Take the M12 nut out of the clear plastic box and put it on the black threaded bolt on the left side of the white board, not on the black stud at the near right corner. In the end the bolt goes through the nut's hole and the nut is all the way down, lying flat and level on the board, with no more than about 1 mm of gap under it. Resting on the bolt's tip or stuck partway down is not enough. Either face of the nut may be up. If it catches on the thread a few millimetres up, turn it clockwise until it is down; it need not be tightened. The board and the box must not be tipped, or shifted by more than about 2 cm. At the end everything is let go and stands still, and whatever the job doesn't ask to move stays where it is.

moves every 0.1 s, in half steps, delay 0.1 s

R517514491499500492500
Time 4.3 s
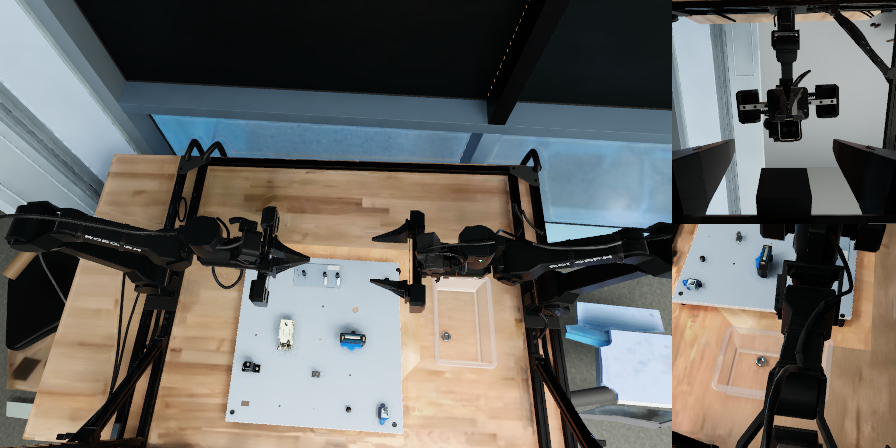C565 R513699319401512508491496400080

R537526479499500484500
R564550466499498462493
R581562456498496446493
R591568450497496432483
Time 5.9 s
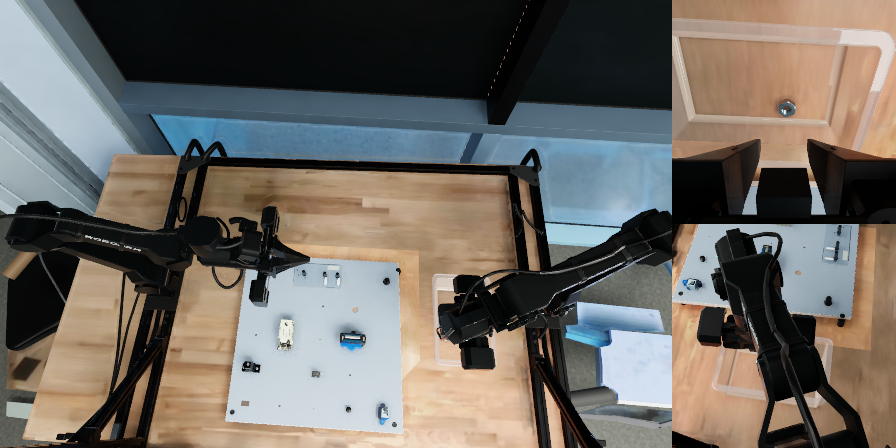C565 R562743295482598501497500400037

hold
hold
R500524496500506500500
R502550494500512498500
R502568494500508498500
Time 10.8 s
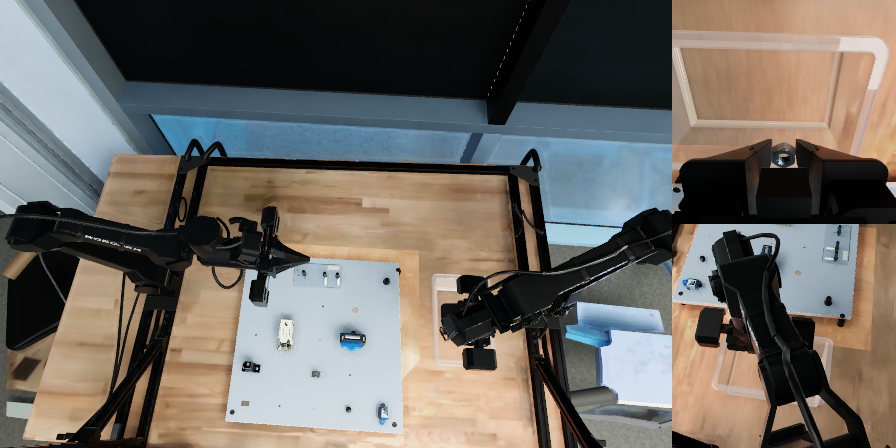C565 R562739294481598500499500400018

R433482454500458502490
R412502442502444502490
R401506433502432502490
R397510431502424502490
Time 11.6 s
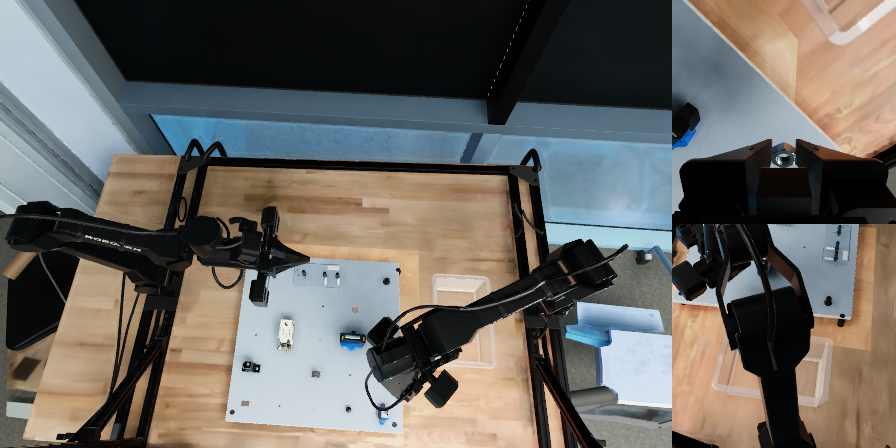C565 R525741271487598484578500438018

R399512431502438502490
R416520442500456502490
R431528455500468502490
R454532469500484500490
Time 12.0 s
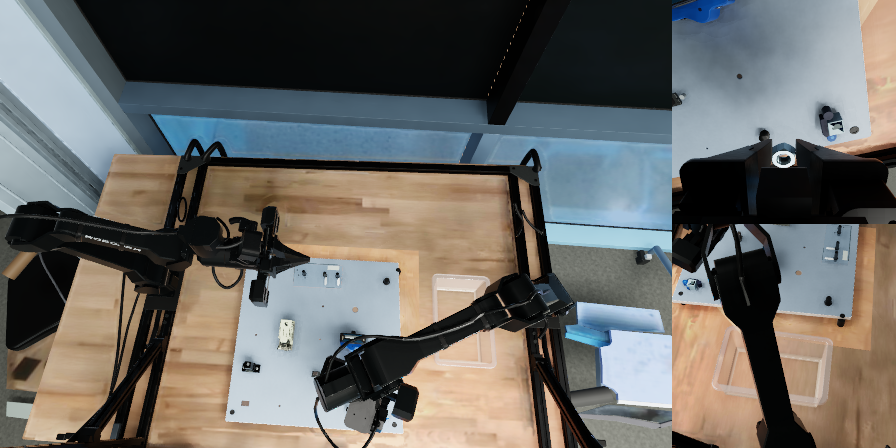C565 R507745259493598480595501467018

R471528480
R487516491
R496504496
hold
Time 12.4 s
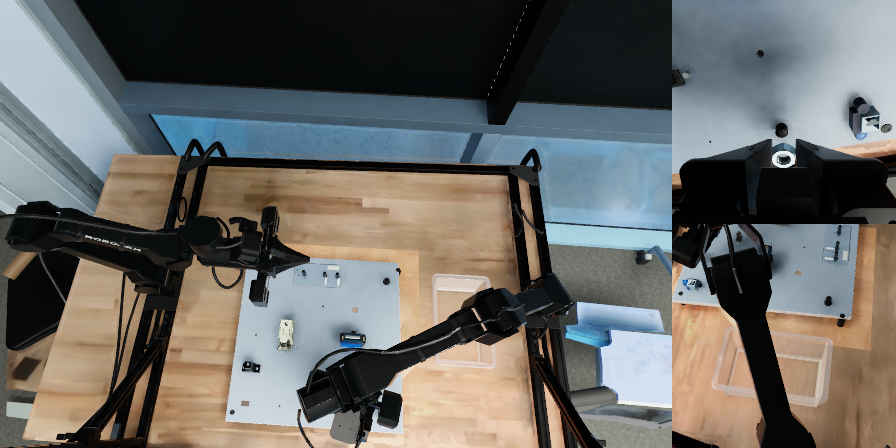C565 R503749257494598480596500470018

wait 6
R498498504
R495500508
R495500508
R494504506
R495506508
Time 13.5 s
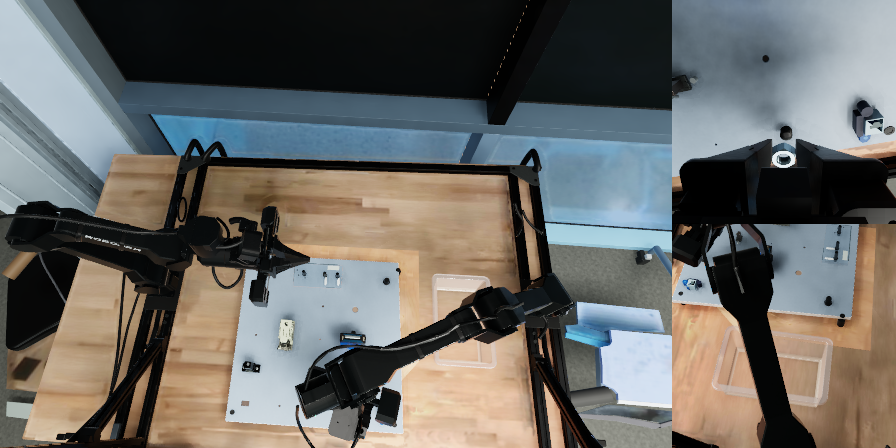C565 R502749258493598480595500470018

R496504504
R496504504
R498506502
R498510502
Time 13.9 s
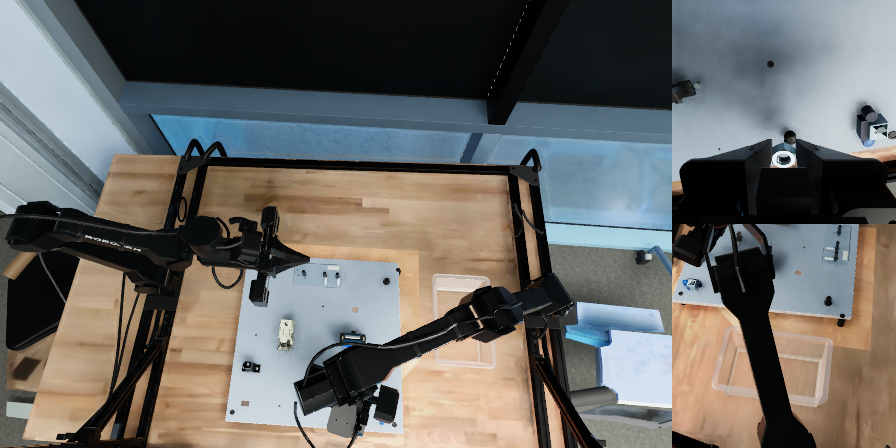C565 R502750259494598480595500470018

R500510500
R500510498
R500508498
R502508500
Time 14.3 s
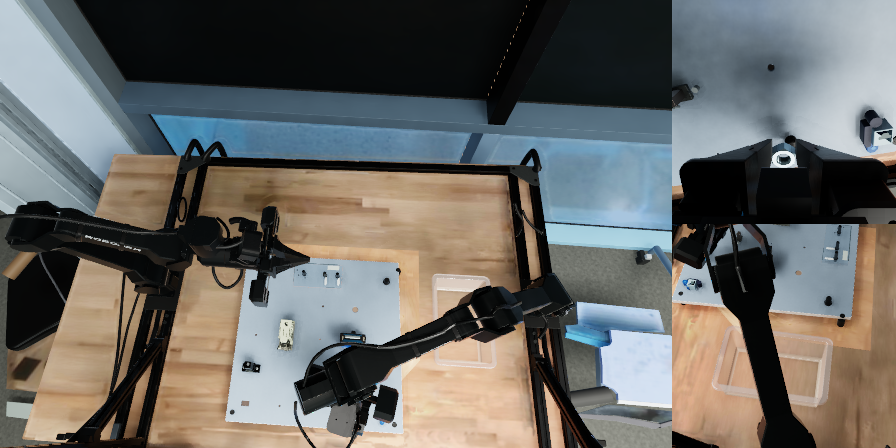C565 R502751259493598480595500470018

R502510500
R500510498
R500508500
R502508500
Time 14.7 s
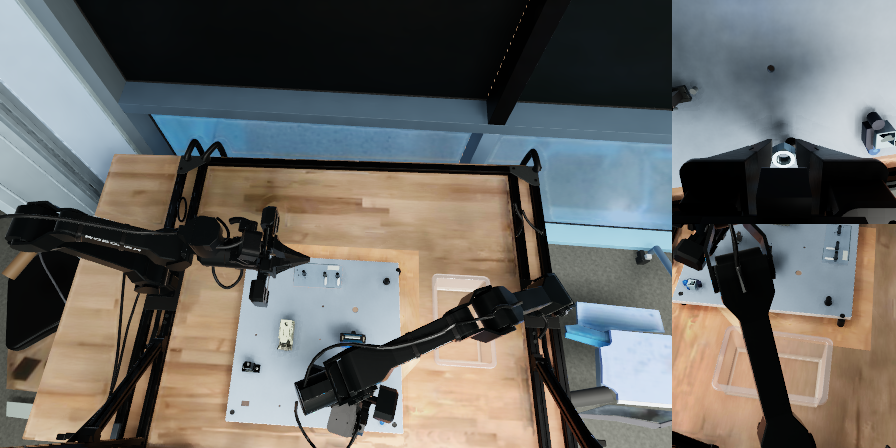C565 R501752259493598480595501470018

R502512502
R500500500
R500500500500500500490
R502504500
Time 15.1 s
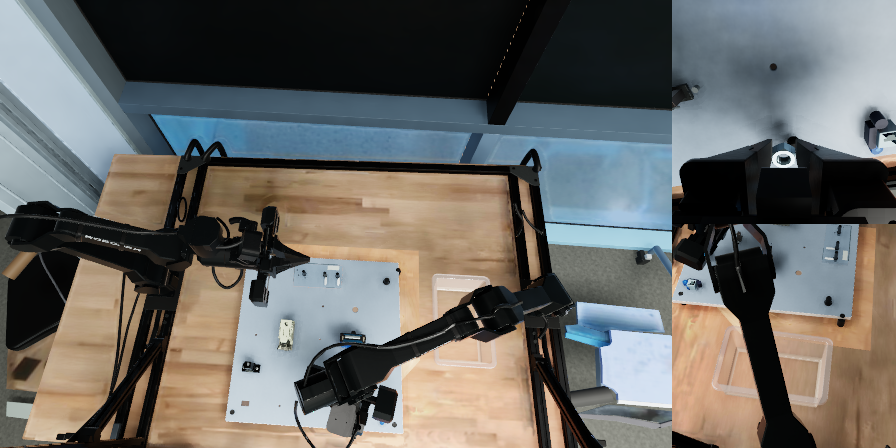C565 R501752259493598479595501470018

R502504500
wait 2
R502504500
R506504500
R506504502
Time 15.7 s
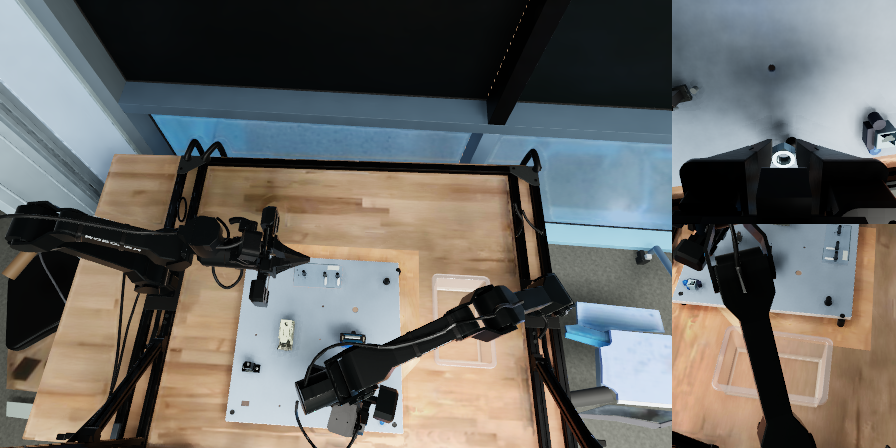C565 R502752259492598479595501470018

R504504500
R502506502
R502508502
R500508502
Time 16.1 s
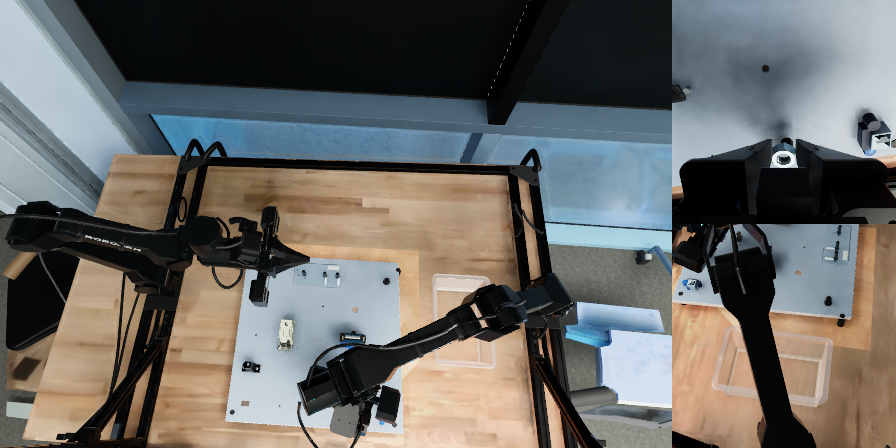C565 R503753259493598479596500470018

R500500500
hold
hold
hold
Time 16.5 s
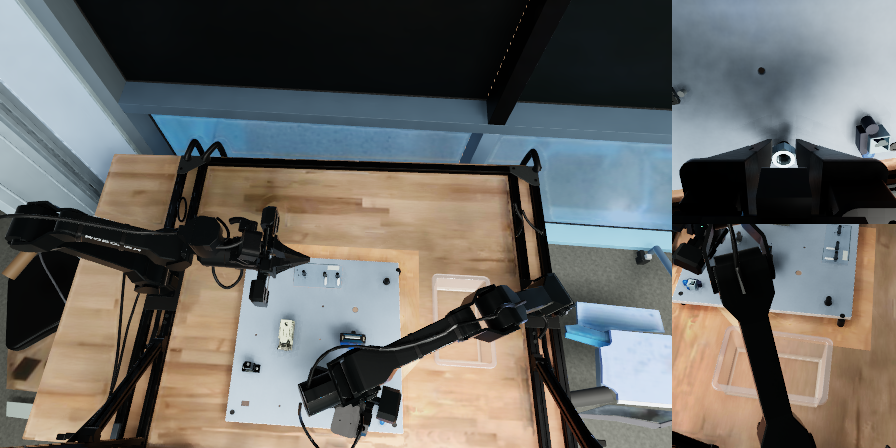C565 R503753259493598480596500471018

hold
R500504500
R500506500
R500506500
R500506500
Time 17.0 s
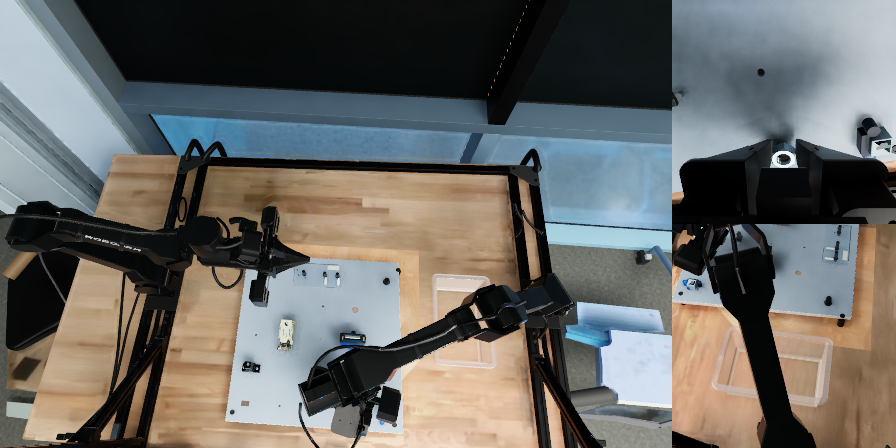C565 R503754259493598480596500470018

R500504500
R500506500
R500506500
R498508502
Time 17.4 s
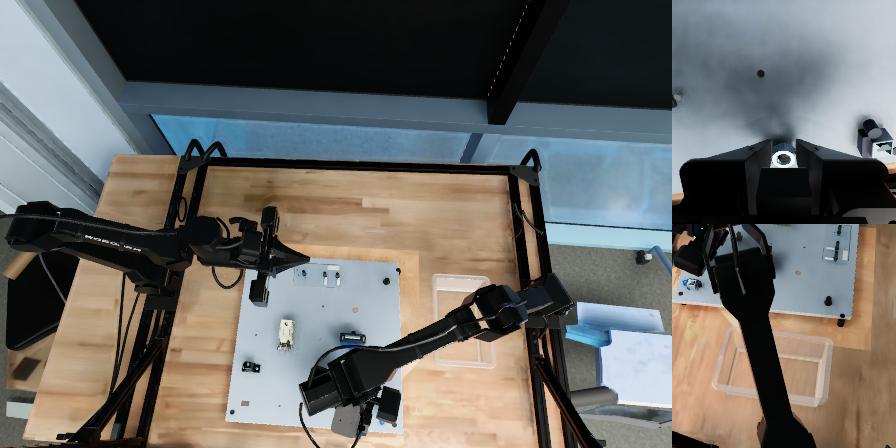C565 R503754259493598479596501470018

R500500500
R500500500
hold
hold
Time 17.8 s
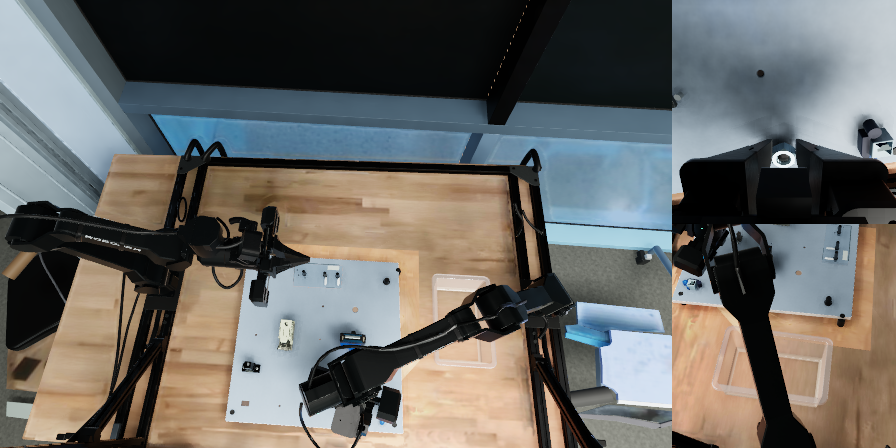C565 R503754259493598479596501470018

hold
R502504500500500500516
R500502500500500500516
R500502500500500500514
hold
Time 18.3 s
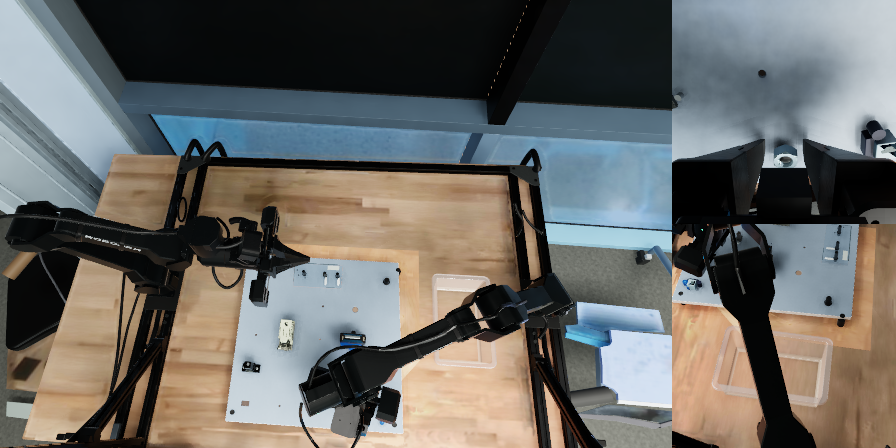C565 R503755259492598479595501470032

hold
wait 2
R499494488502500498500
R497492480504500496500
R499494484
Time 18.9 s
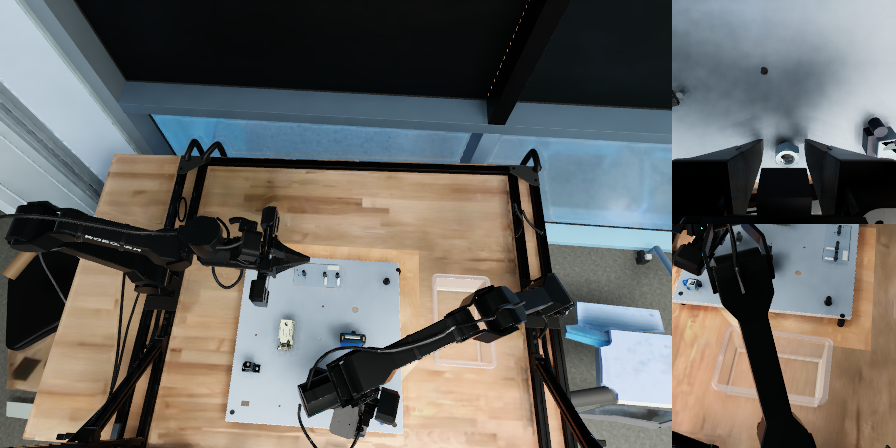C565 R502754257494598481595500470033

R502500496
R500502500500500500467
R500502502500500500467
R498500500500500500479
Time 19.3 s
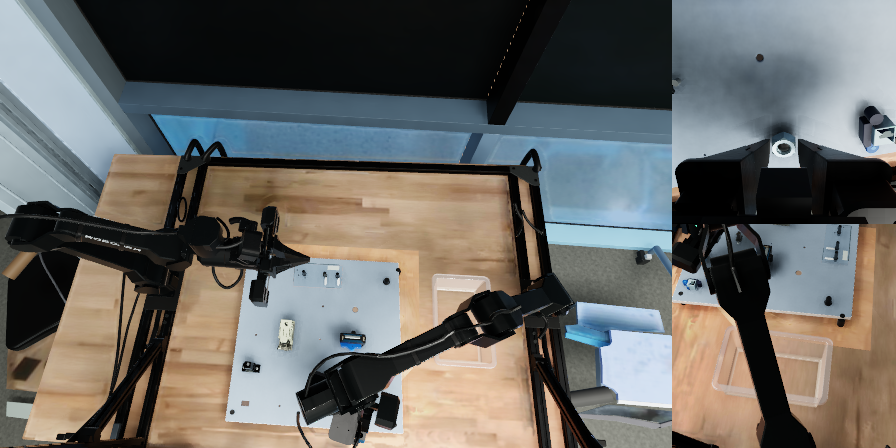C565 R503754256494598481595500470018

R500502500500500500483
R500502500500500500483
R500504500500500500483
hold
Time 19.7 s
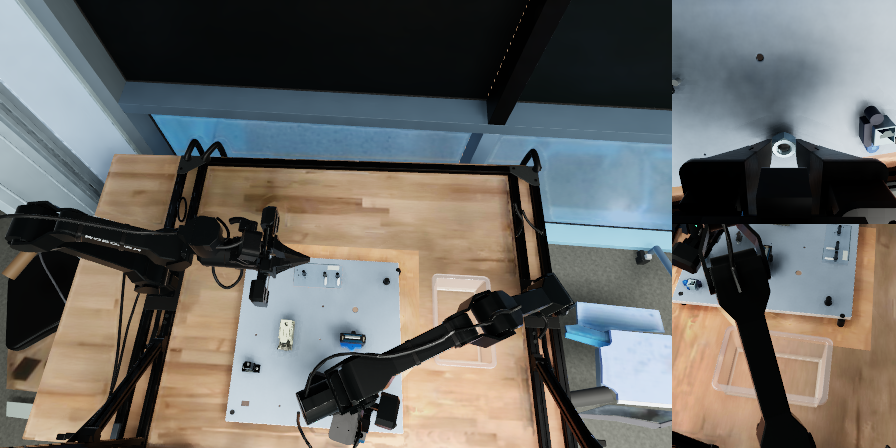C565 R503754256494598481595500470018

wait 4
R500500500500516498490
R500502500500532498490
R500502500500540500490
R500504500500540500490
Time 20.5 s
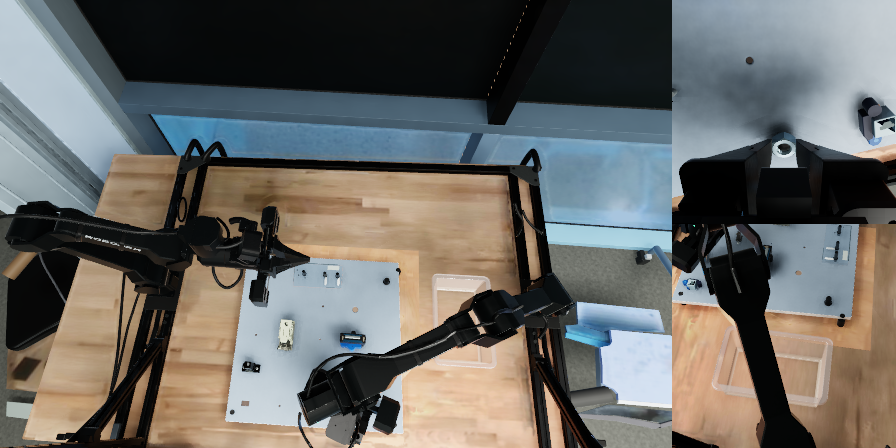C565 R503754256491598482589500454018

R502504500500540500490
R500504500498540498490
R500504500498540498490
R500504500500540498490
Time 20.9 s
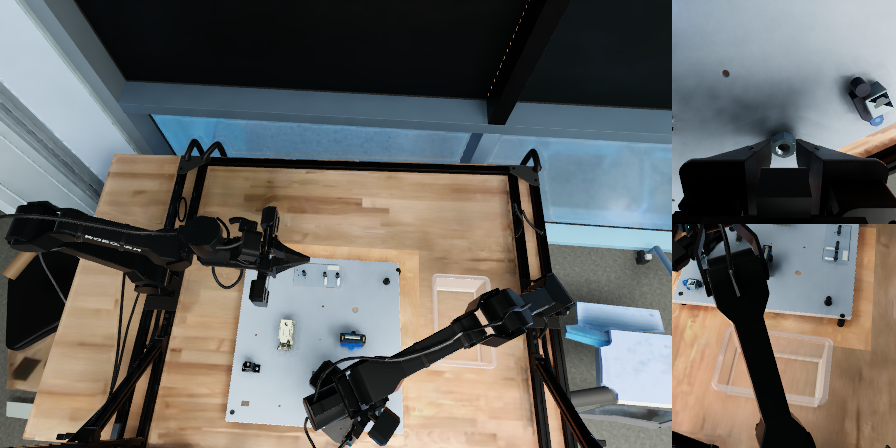C565 R503754256487598485573499432018

R500504500500540500490
R500504500500540500490
R500504500500540500490
R500502500500540500490
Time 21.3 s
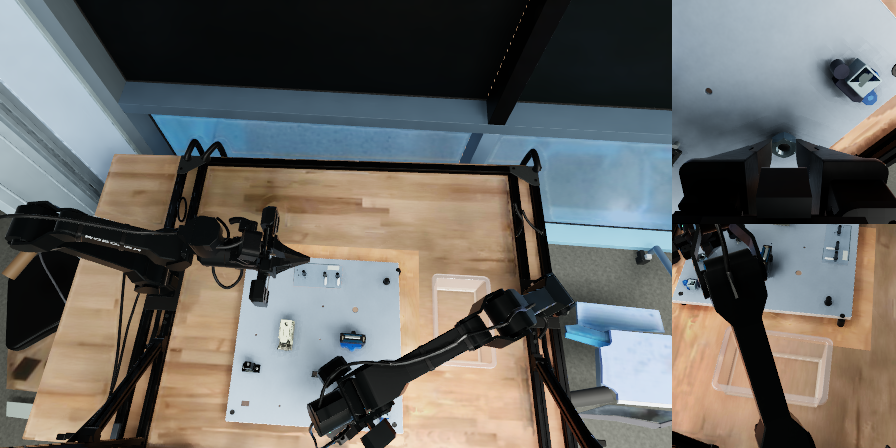C565 R503754255483598490551500414018

R500502502500538498490
R500504502500540498490
R500504500498540500490
R500504500498540500490
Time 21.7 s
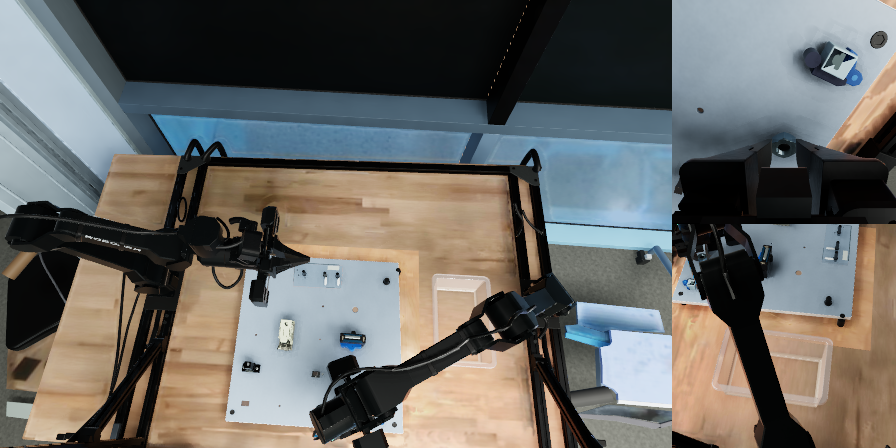C565 R503754255481598495523500403018

R500504502500540498490
R500504502500540498490
R500504500500540500490
R500502500500540500490
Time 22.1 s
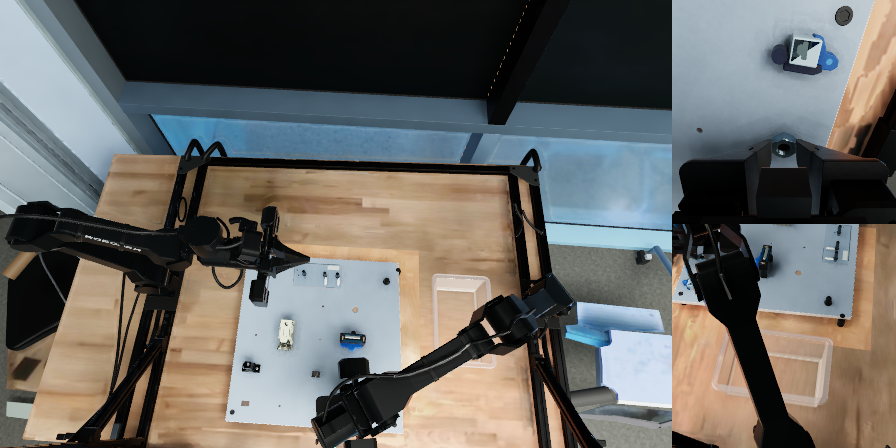C565 R503754255481598500498500400018

R500504500500540498490
R500504500498540498490
R498504502500540500490
R500504504500540498490
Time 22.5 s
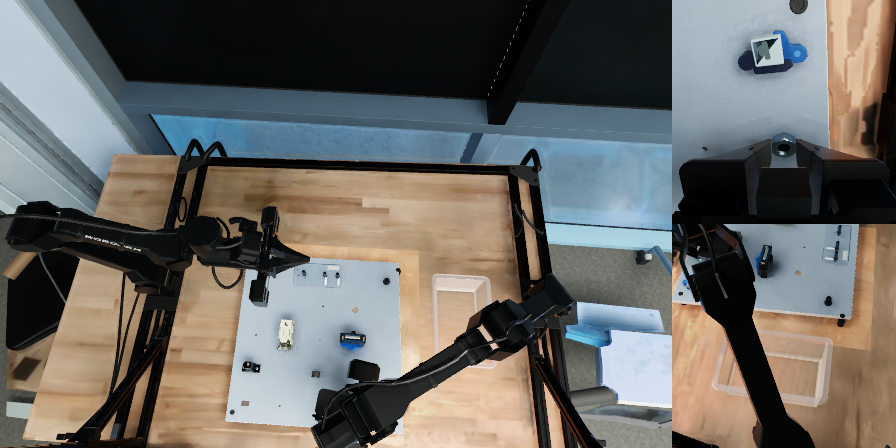C565 R503754254482598506471500404018

R500504502500540500490
R500504500498540500490
R500502502500524500490
R498502502500508500490
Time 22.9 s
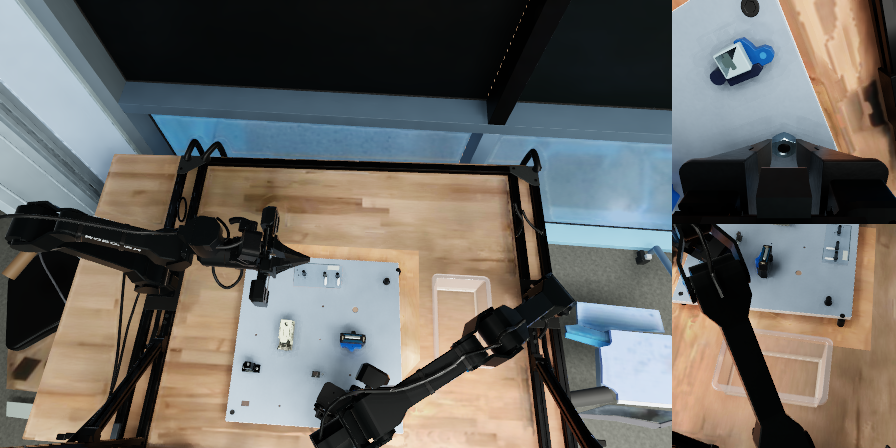C565 R502754254484598510447500415018

R500504502
hold
R500500500
R500500500
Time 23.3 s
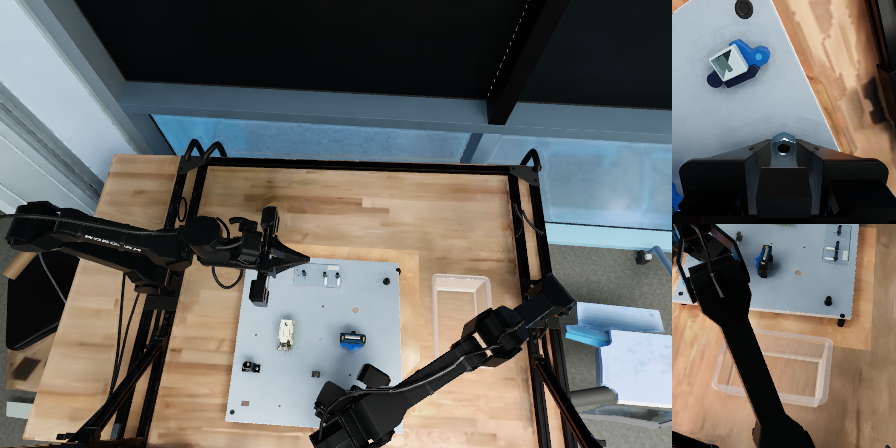C565 R502754254484598510448500414018

hold
hold
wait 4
R500500500500500500515
R500500500500500500515
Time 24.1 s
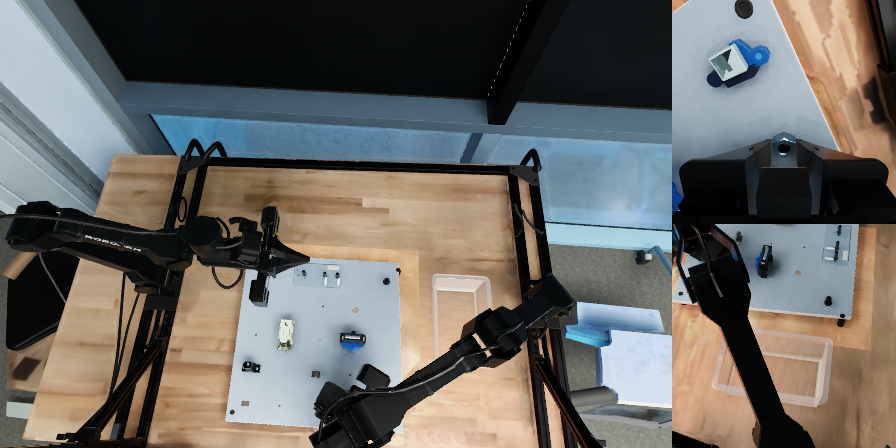C565 R502754254484598511449501414019

R500500500500500500513
hold
hold
hold
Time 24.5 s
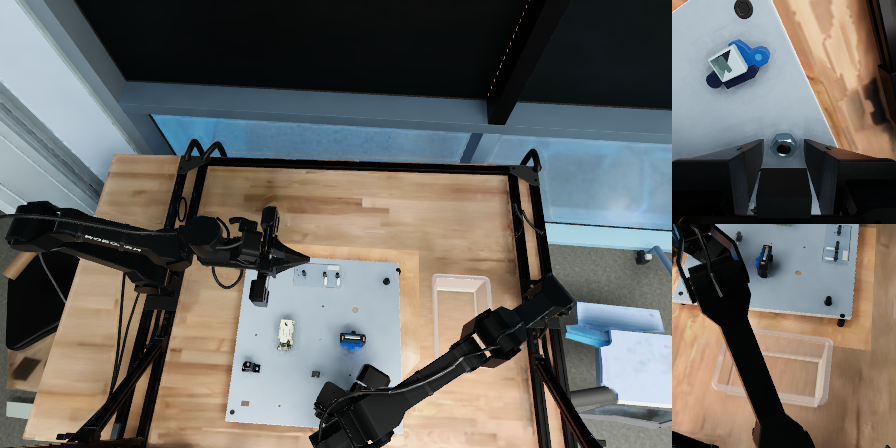C565 R502755254484598511449501414032

hold
R506486502498500500508
R512472499498500502508
R520460503500500500506
R526454504
R545450513
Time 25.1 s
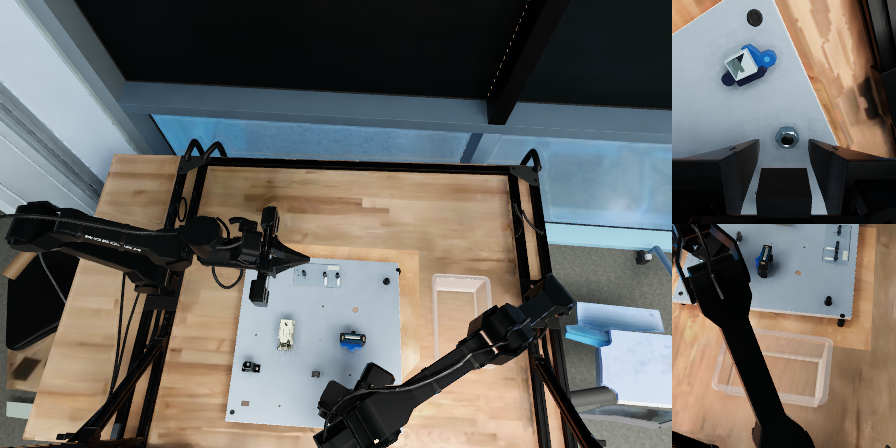C565 R506748255484598510449501414040

R560448522
R554456526
R544460525
R527472516
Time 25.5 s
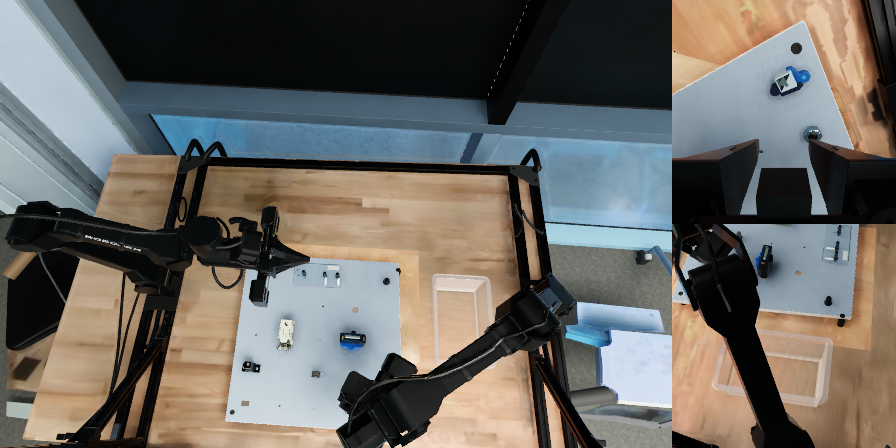C565 R516738259484598510449500414040

R521488511
R510496505
R504500502
R500500500
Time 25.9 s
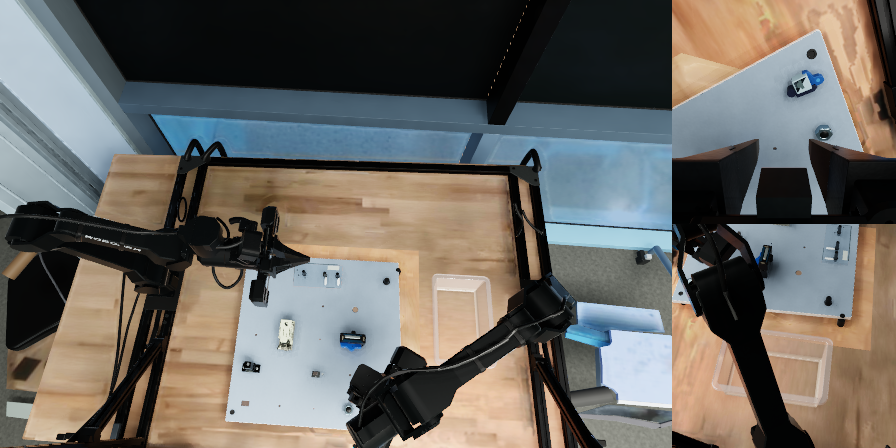C565 R518736260484598510449501414040

hold
hold
hold
hold
